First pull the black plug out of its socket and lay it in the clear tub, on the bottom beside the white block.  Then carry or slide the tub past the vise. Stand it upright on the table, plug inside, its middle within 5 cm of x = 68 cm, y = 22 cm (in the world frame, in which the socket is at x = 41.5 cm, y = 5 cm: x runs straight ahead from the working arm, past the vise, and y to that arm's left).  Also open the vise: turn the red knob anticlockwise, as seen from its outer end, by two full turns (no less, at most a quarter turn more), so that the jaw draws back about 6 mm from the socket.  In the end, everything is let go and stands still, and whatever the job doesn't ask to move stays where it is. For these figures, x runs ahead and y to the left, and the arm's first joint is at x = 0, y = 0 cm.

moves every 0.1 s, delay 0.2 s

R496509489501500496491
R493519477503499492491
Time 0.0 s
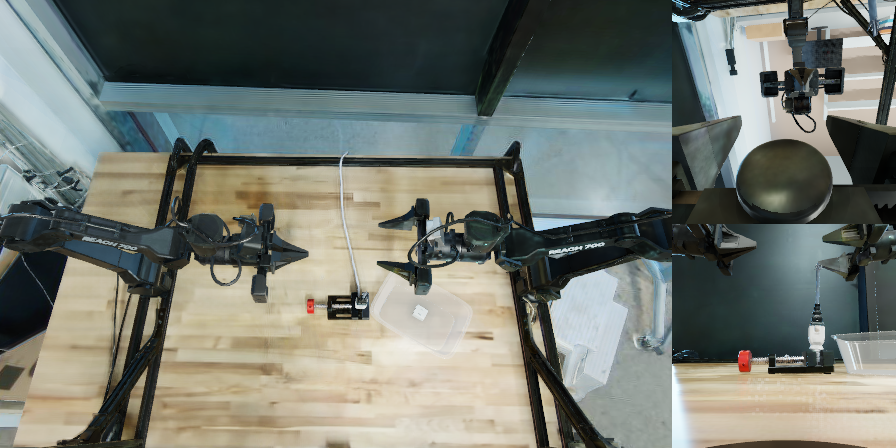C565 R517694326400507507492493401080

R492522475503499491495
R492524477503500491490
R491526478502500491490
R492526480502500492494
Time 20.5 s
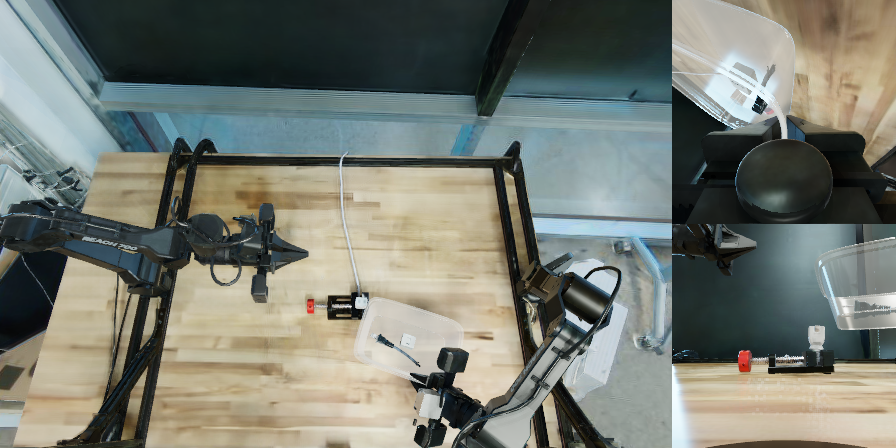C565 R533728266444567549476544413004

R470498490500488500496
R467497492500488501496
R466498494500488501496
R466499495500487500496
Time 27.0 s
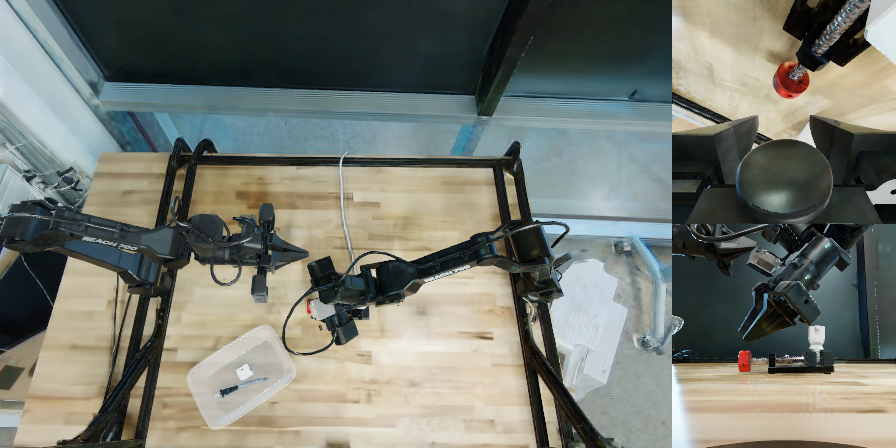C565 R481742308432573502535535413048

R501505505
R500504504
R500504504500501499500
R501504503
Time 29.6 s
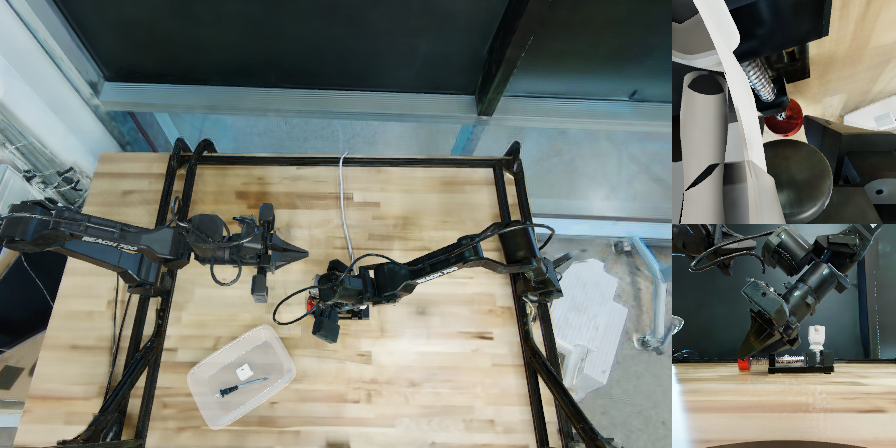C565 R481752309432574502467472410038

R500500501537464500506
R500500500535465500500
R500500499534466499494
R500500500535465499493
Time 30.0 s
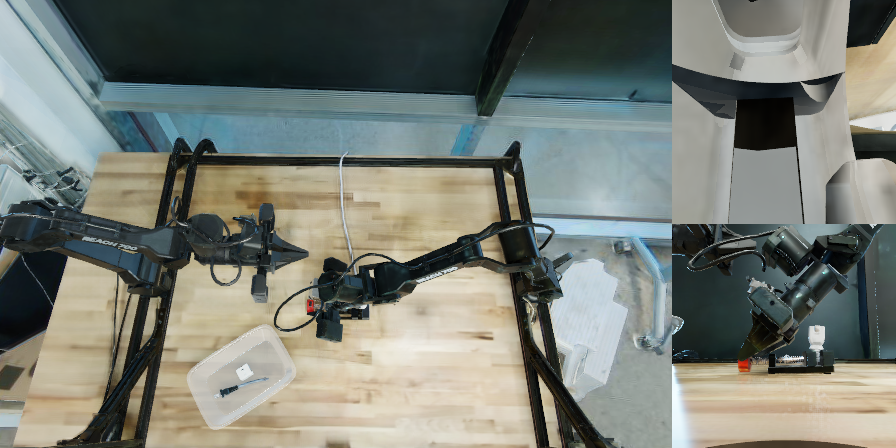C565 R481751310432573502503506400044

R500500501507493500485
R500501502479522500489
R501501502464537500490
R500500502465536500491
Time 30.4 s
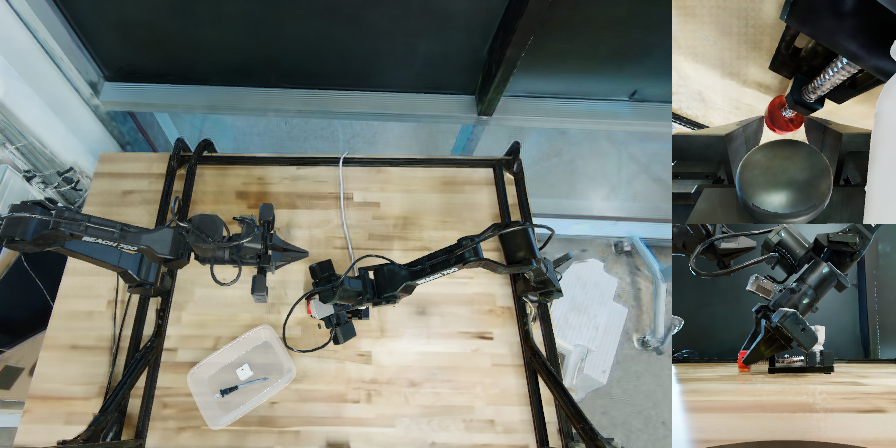C565 R481751309432574501518518403037

R500501502465535500500
R499499502465536500500
R500500501493508500508
R500500501521479500507
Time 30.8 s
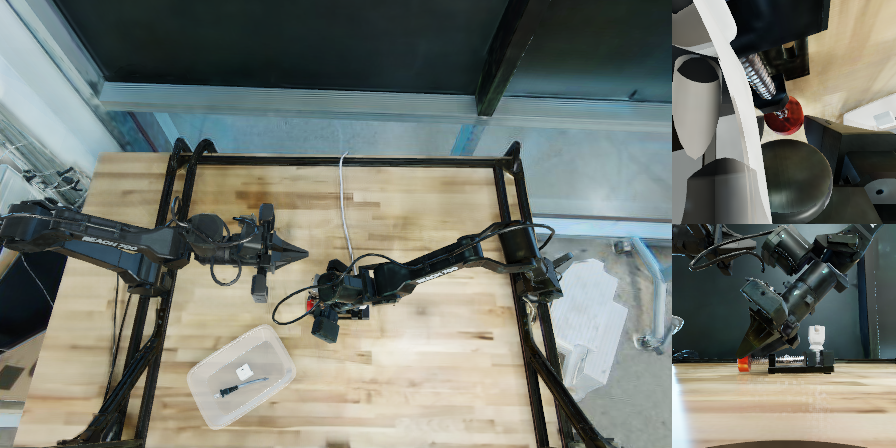C565 R481751309432574501468472410038

R500501501536464500506
R500500499535465500500
R500500499535465500494
R500500500536465500493
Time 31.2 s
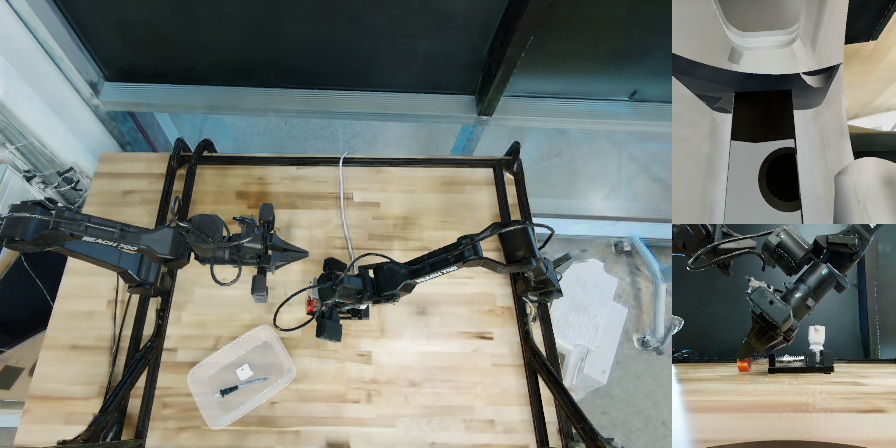C565 R481751310432573502503506400044

R500500500507493500485
R501501501479522500488
R501501503464537500490
R500500503465536500491
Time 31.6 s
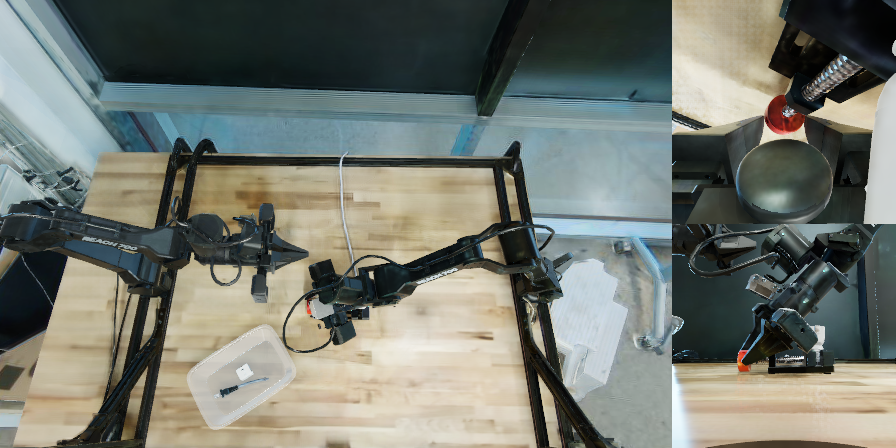C565 R481751309432573501517518403037

R500501502465535500500
R500500501464536500500
R500501501493508500508
R500501501521479499507
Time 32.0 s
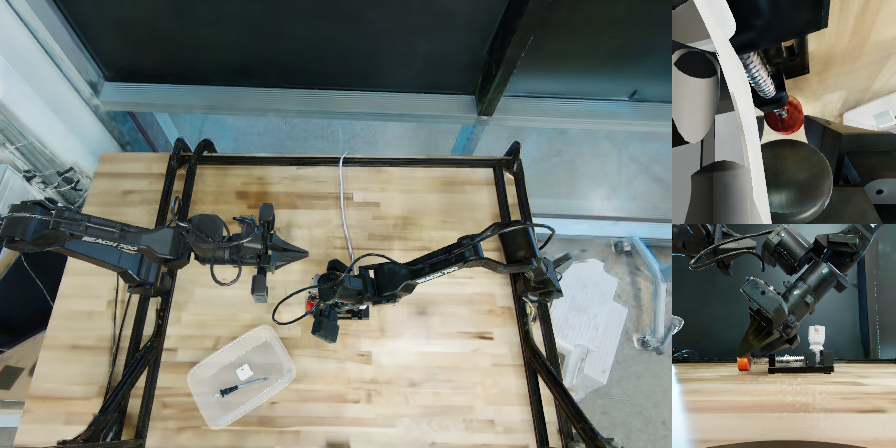C565 R481751309432573502468472410038

R500501501536464499506
R500501500536464500500
R500500500535465500494
R501500500536465500493
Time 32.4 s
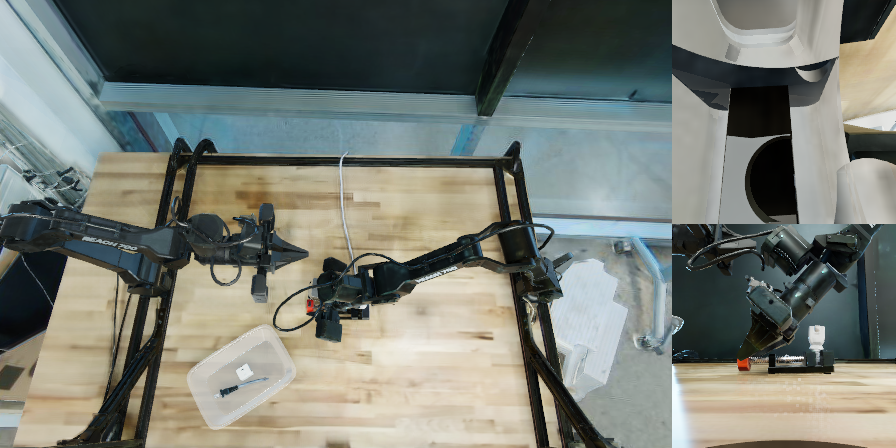C565 R480751310432573502503506400044

R501500500521479500495
R500501502507494500500
R500500502
R500500502
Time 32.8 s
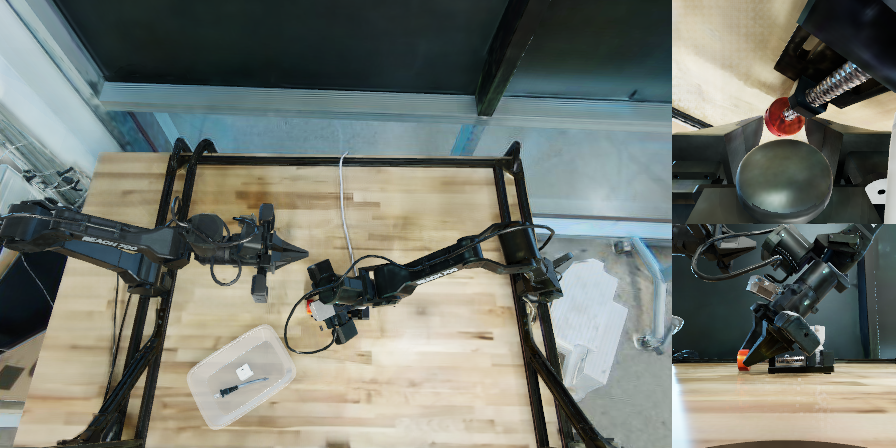C565 R481751309432573501535534413039

hold
R500499502
hold
hold
R500500502
R500500502
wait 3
R500500501486514500489
R500500501472528500489
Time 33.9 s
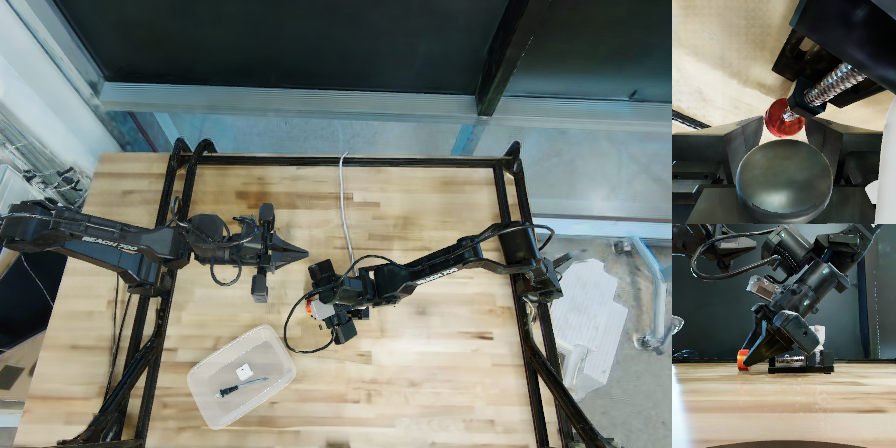C565 R481751309432573501535534413039

R499499501464536500490
R499499501464536500491
R499499500465536501500
R499499501465536501500
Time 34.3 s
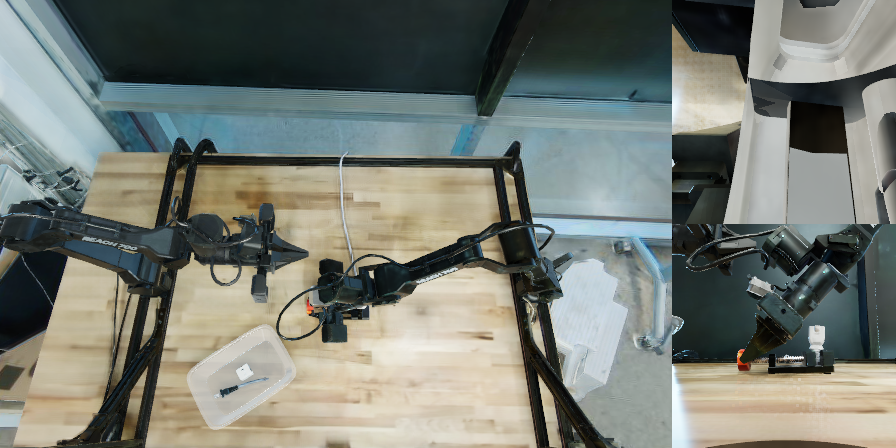C565 R481752309433574501493495400036

R499500501493508500508
R499499500521479500507
R499499500536464500506
R500501498535464499500
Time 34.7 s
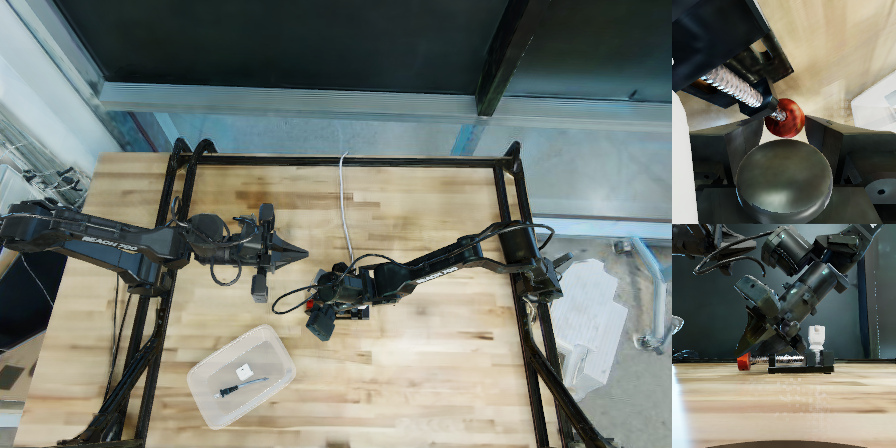C565 R480751310432573502478483404043

R500501498535465499493
R500500498535464500493
R501501499507492500485
R501502501478522500488
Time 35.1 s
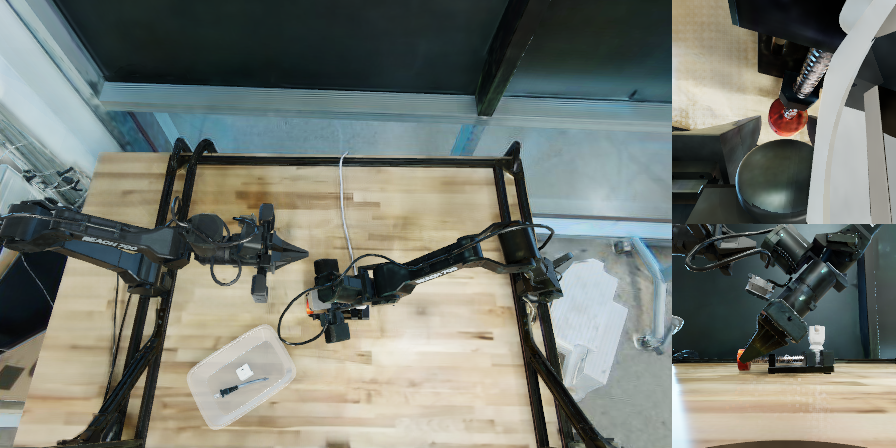C565 R480751309432573501529529409039

R500501502464537500490
R500501501464536500491
R500500501465535500500
R500500501464536500500
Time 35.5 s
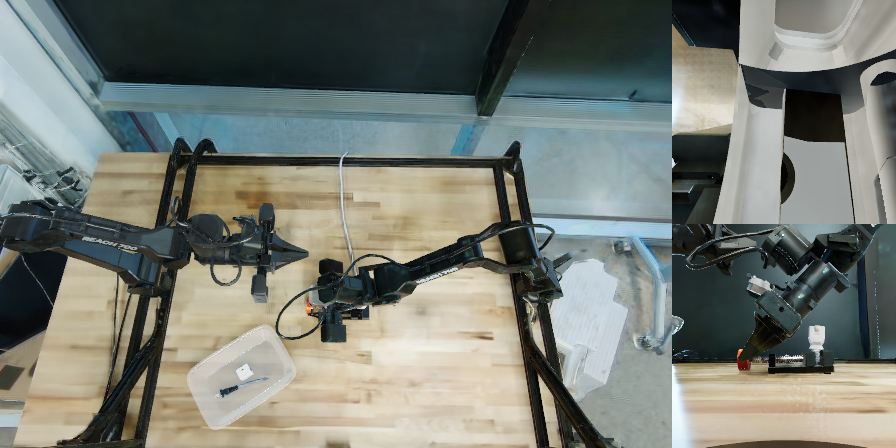C565 R481751309432573501493495400036

R500501501493508500508
R499500500521479500508
R499501500536464499506
R501502498536464499500
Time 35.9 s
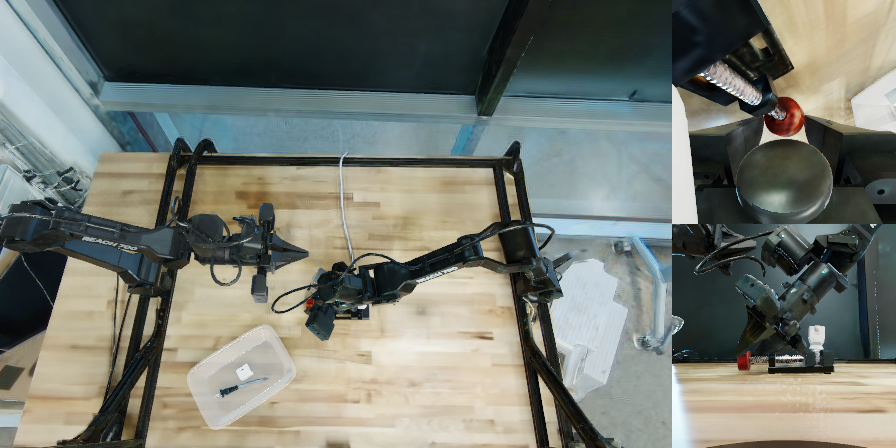C565 R480751310431573502479483404043

R501501498535465499493
R500501498535464499493
R500500499506493500485
R500500500478521500488
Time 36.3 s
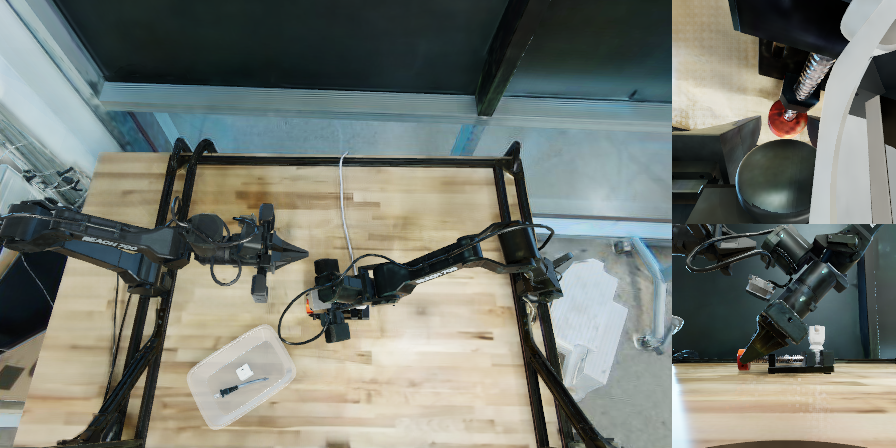C565 R480751309432573501529529409040

R501501501464536500490
R500501500465536500491
R500501500465536500500
R499500500464536501500
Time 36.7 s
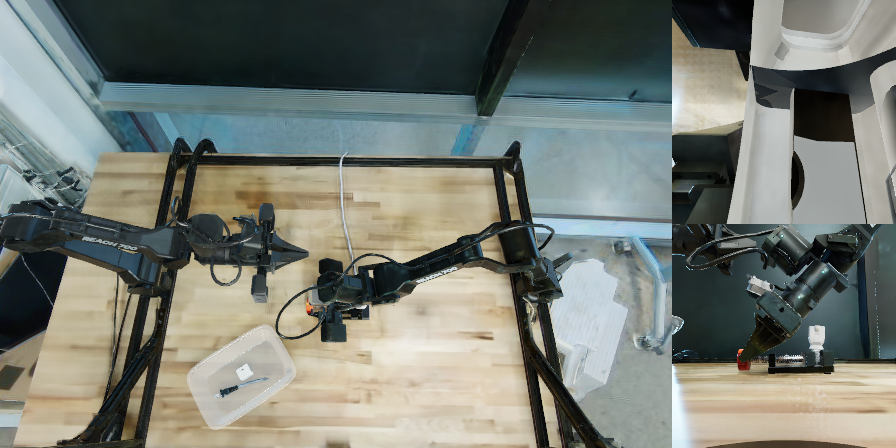C565 R481751309432574501493495400036

R499500500492507500508
R500500500521479500508
R500500499537464500506
R501501497536464499500
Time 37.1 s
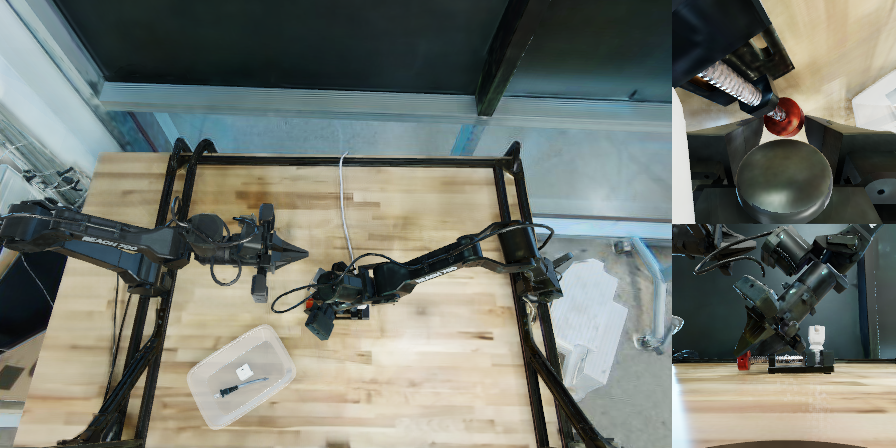C565 R480751310432573502478483404044

R500500498535464499493
R499500498535464499493
R500501498506493500485
R500501500478522500488
